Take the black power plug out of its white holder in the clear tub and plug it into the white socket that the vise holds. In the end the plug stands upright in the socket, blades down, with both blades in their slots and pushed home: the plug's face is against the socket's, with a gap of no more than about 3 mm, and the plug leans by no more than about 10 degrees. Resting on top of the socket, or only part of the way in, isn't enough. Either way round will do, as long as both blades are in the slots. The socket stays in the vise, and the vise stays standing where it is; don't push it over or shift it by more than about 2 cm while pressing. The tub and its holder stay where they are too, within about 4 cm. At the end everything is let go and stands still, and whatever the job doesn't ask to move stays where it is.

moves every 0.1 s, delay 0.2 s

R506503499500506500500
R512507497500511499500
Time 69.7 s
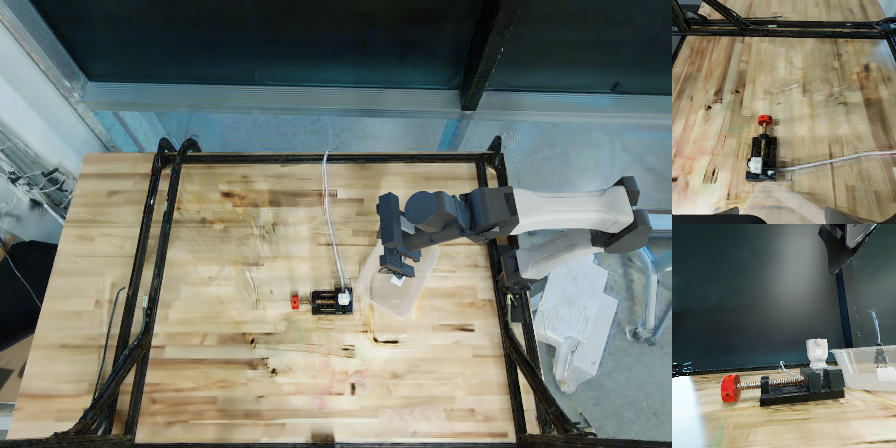C566 R523713326425566499499499600074

R519513497499518498500
R525523497498523496500
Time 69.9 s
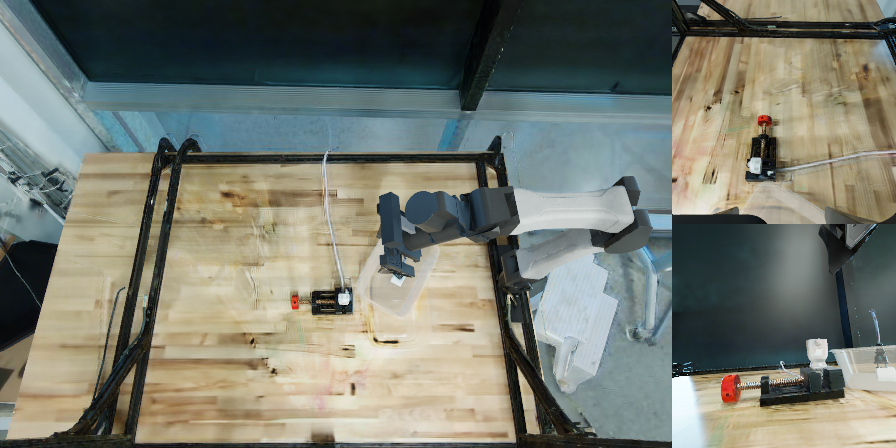C566 R523712326424565501500499600074

R528534499498526494500
R529539501499528493500
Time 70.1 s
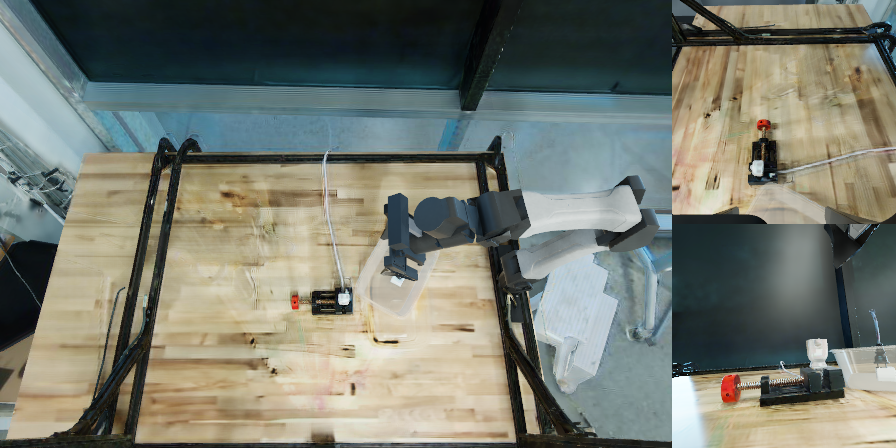C566 R526711324423563507509500600074

R528539502499530494500
R527537503499530495500
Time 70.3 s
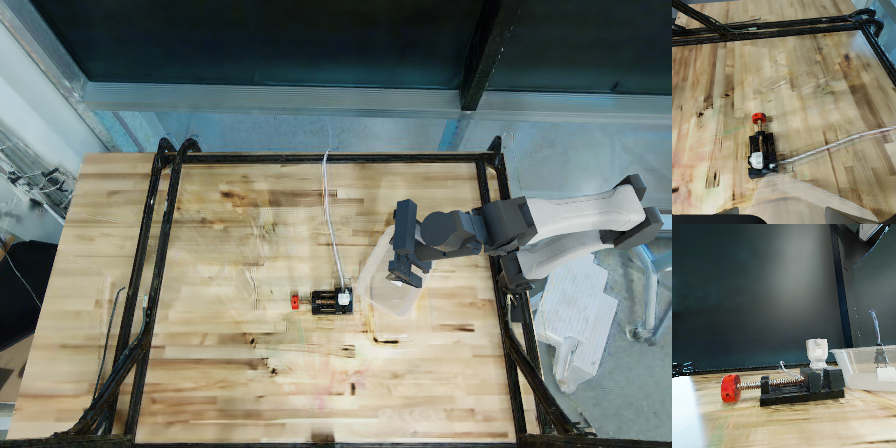C566 R529714323425565513517500599074

R526536504499531496500
R525535505500531497500
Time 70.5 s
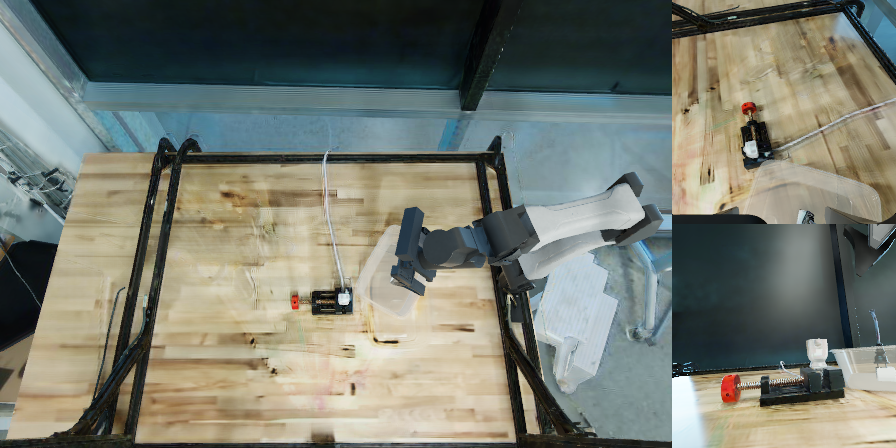C566 R534720321430568523532500595074

R521533504500530498500
R517533504500530498500
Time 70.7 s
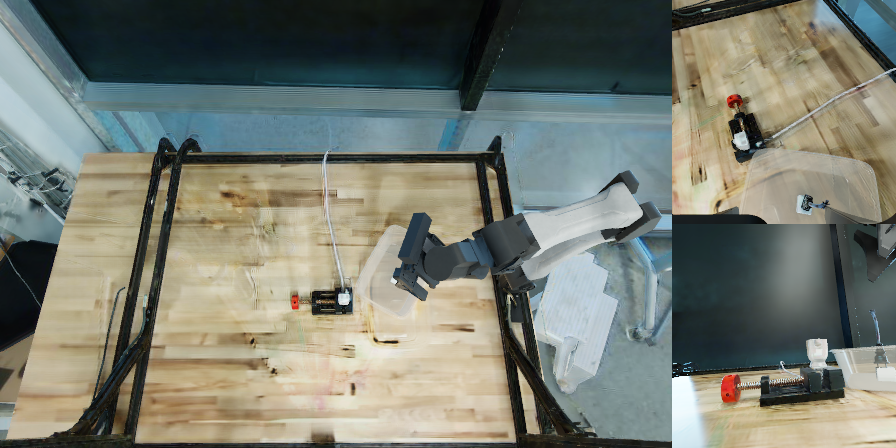C566 R537722321434569530541500591074

R513531504500526498500
R511527504500522499500
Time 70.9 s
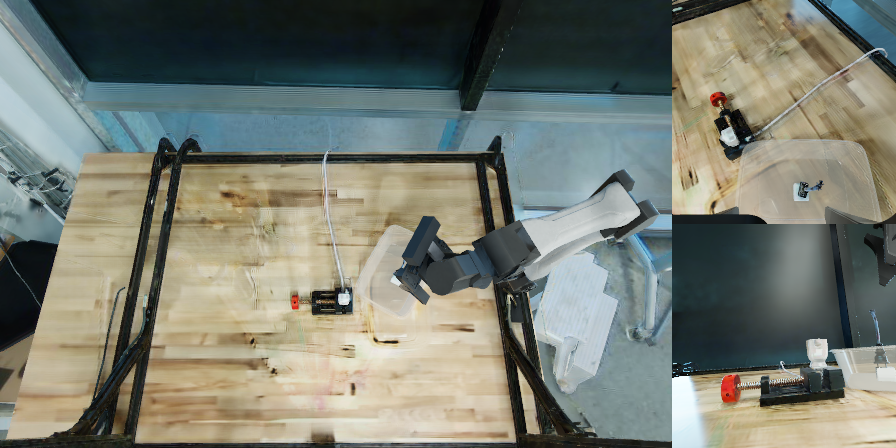C566 R541726321441570540555500583074

R508520503501515500500
R506516503502509499500
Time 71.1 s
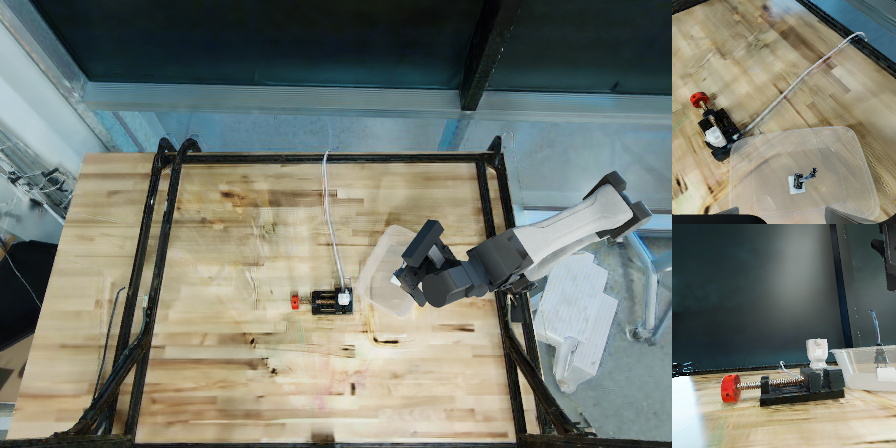C566 R542729321446570546564500576074

R506515503502505498500
R507515503503503496500
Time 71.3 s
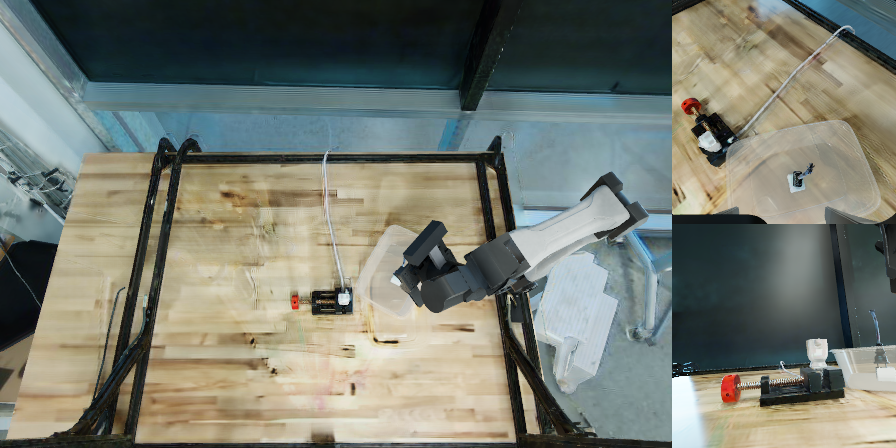C566 R542729321446570548568502573074

R507515503503502495500
R507515503503501495500
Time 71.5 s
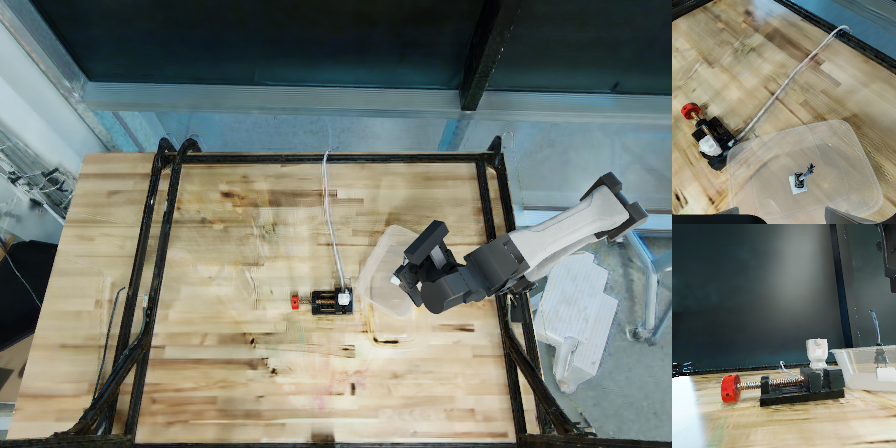C566 R542729321446569549570504572074

R506513502503501496500
R505509502502500497500
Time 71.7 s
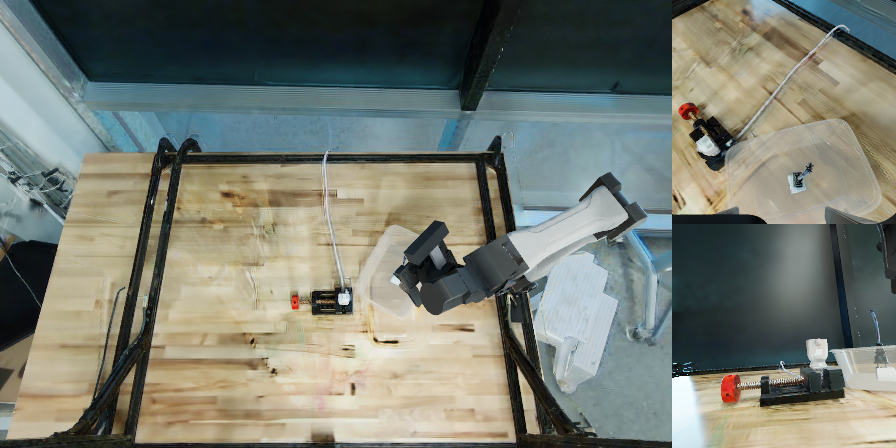C566 R543731322448570550570501571074

R502504501
hold
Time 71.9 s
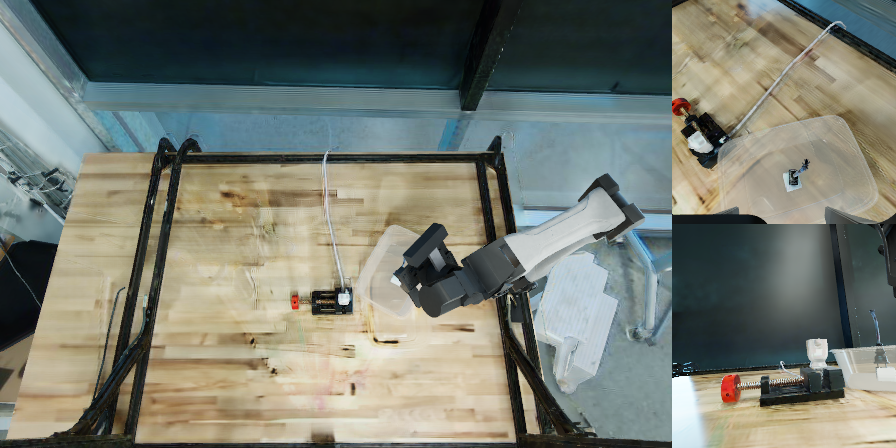C566 R544733322450570551570499571074

hold
hold
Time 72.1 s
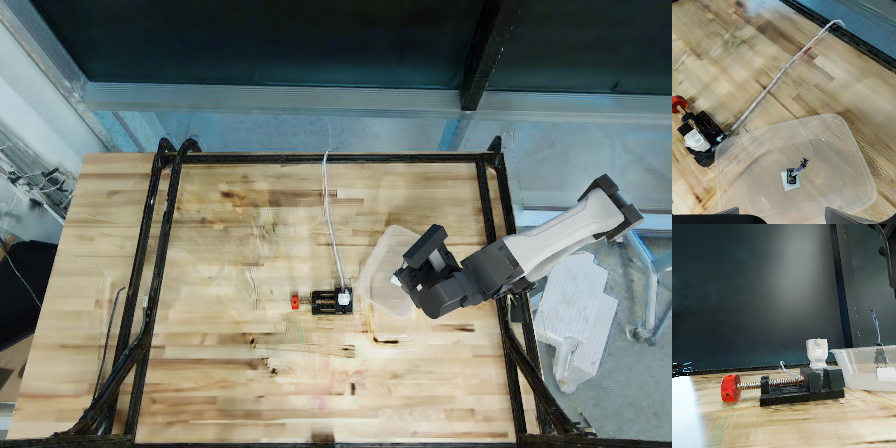C566 R544733322450570551570499571074

R500511507500499500493
R499521513500498500493
R499532517500496499490
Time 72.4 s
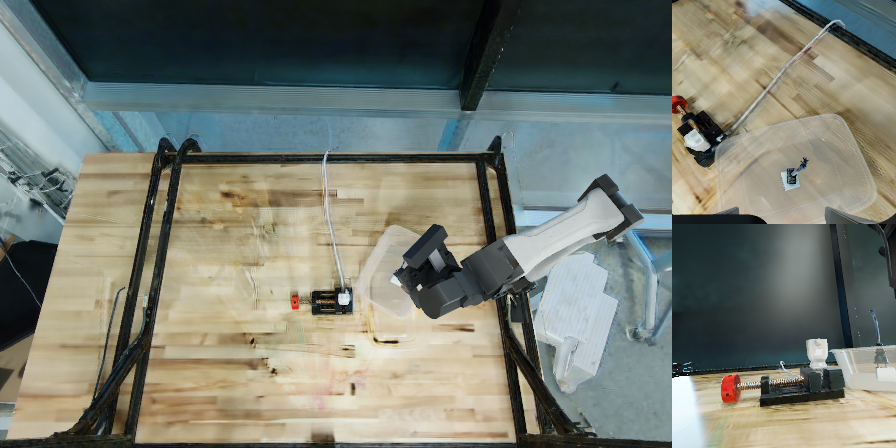C566 R543734322449570551570500571069

R498535518500494498500
R497538514500493497489
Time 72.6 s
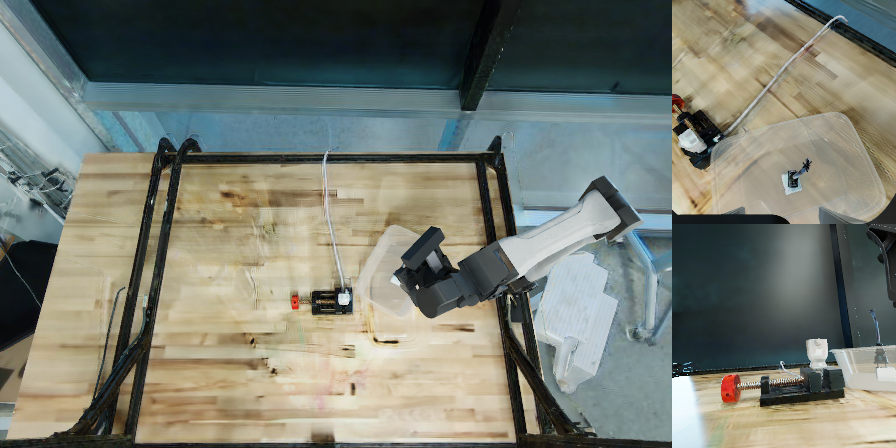C566 R543738323449569551570500571064

R497540511500492496500
R497532508500494496488
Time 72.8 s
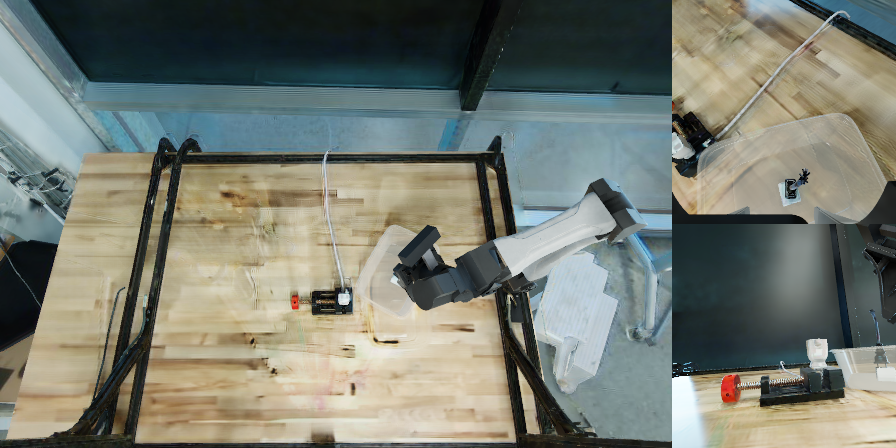C566 R541747327447568550570501572057

R499527506501495495500
R499516503500496496500
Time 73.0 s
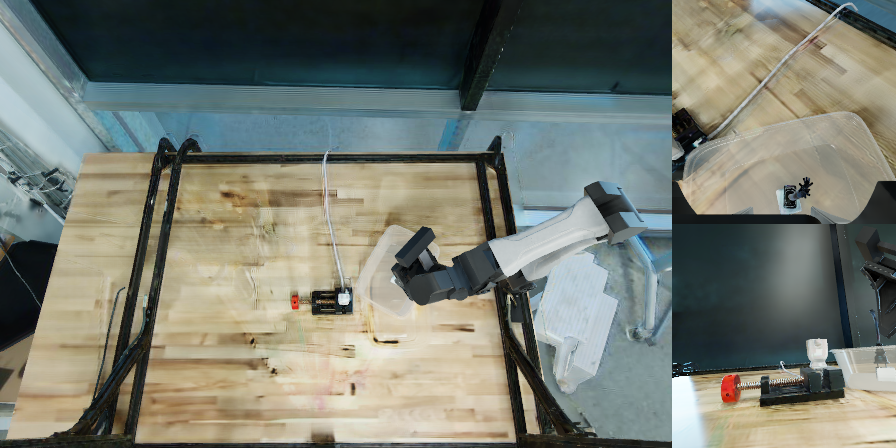C566 R540751328446568549568501573049

R499507502499497497500
R499501501499498498500
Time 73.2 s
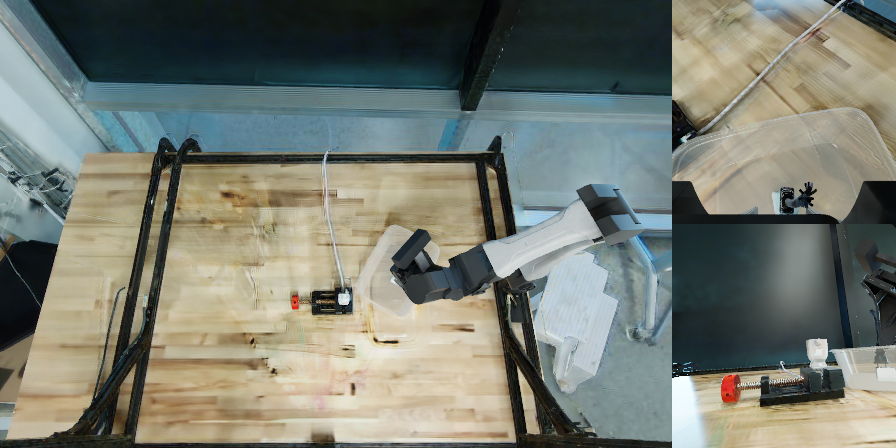C566 R540756329447569549567499574045

hold
hold
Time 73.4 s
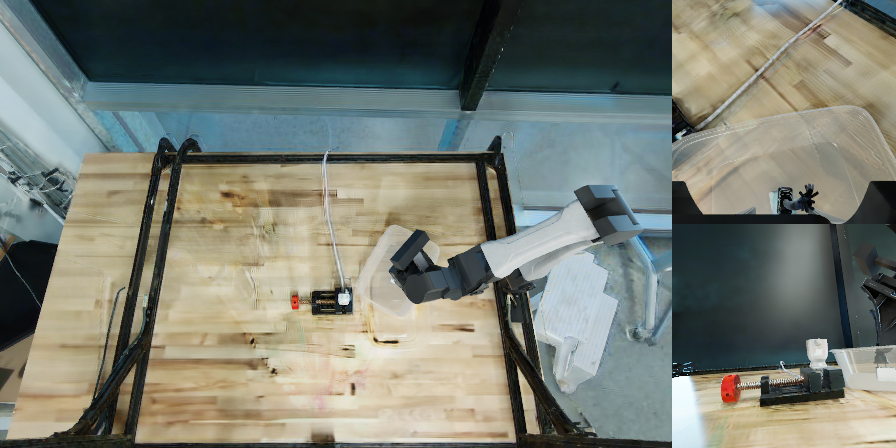C566 R541756329447570549567498575045

hold
hold
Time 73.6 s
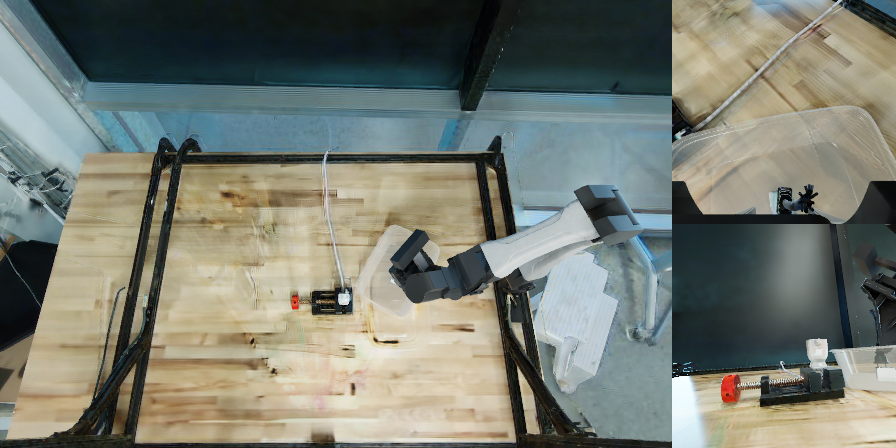C566 R541756329447570549566498575045

R498499499
R498499499
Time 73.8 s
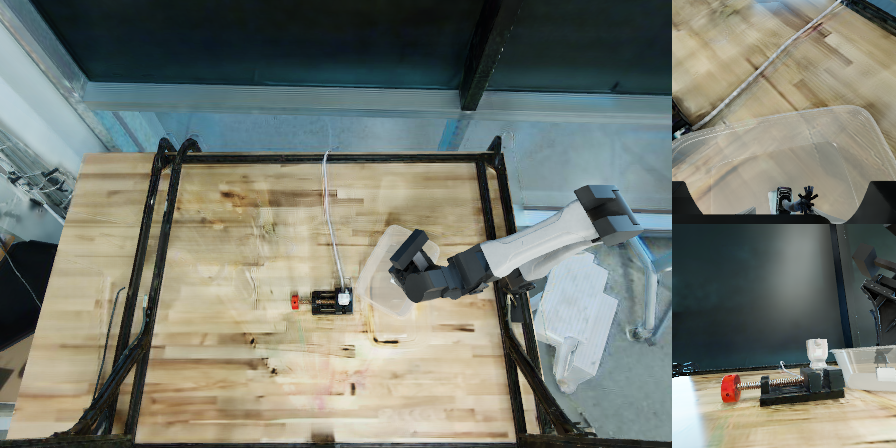C566 R541757330448570548566498575045

R498498499
R498498500
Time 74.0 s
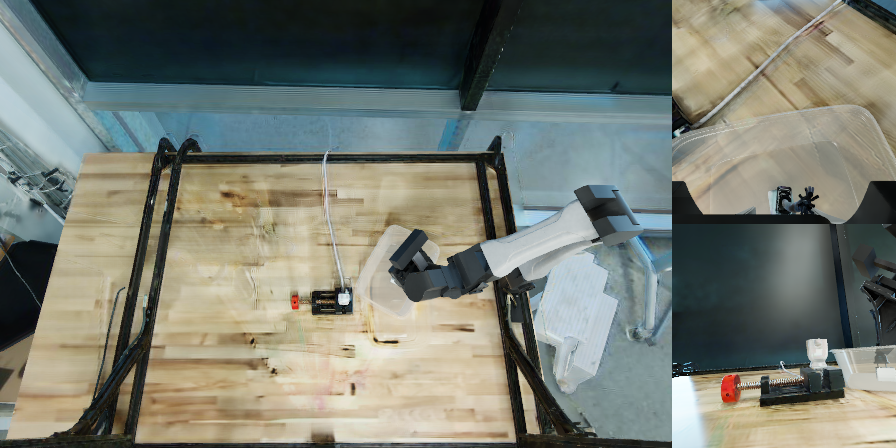C566 R541757329448571548566498576045

R498498500
R498498500
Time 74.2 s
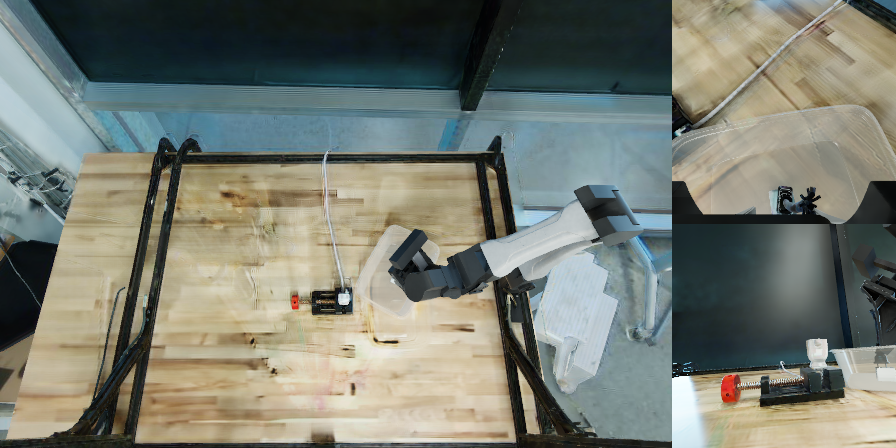C566 R540757329447571547566498576045

R498498500
R498498500
R498498500
R498498499
R498498499
R498498500
R498498499
R498498499
R498498500
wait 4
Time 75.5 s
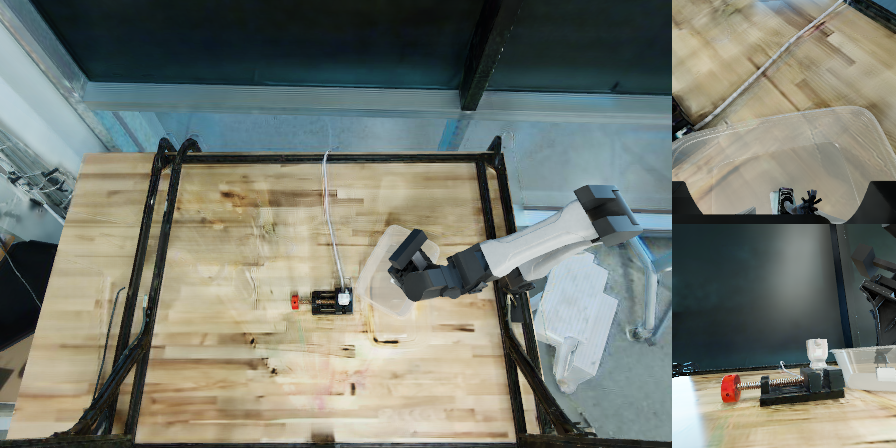C566 R540757329447571547566498576045

R498504503500500500493
R495508506500500500493
R497512508500500499490
R501516508501500497500
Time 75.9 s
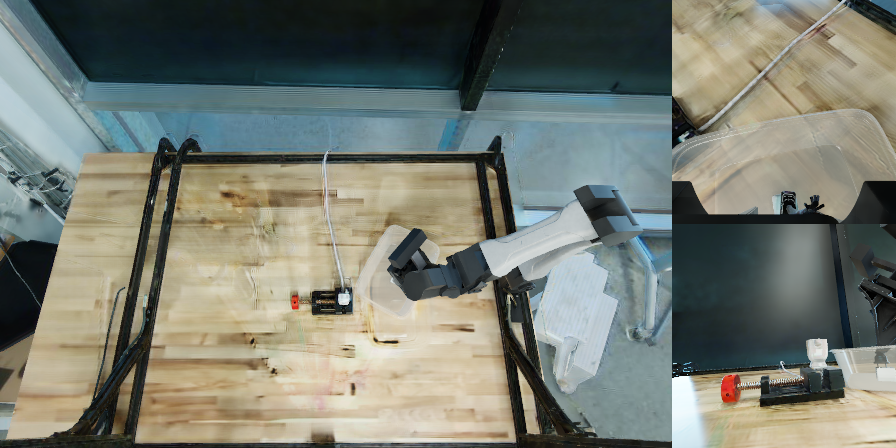C566 R538756330446569547566501575034

R506515506501499496464
R510515504501499495472
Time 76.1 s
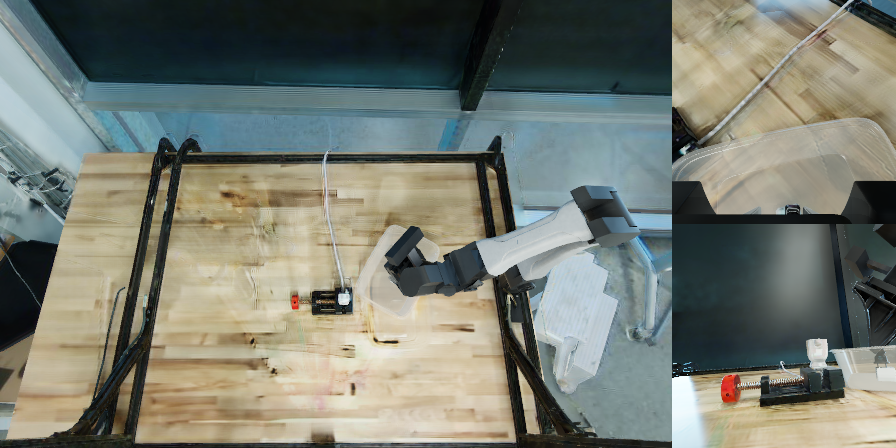C566 R535756331445568548567502574027

R512514502500499495483
R513514501500499495491
